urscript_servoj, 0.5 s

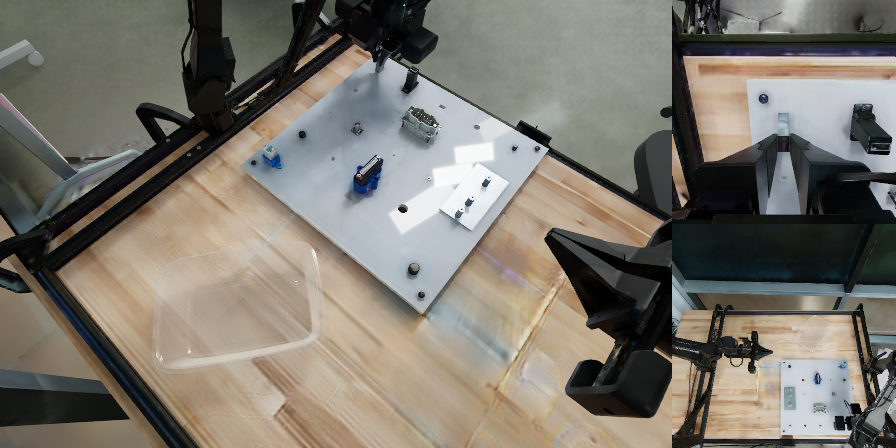R joints 60 104 73 -59 -4 150, 152 292 63, -7 4 -100, 100 1 -7, 10. Camera 488 -208 536, -30 34 -89, 74 67 0
servoj([1.0513, 1.8232, 1.2790, -1.0224, -0.0707, 2.6152])
rq_move(224)

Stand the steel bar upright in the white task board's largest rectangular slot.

servoj([1.0960, 1.8485, 1.2613, -0.9887, -0.0010, 2.6625])
rq_move(255)
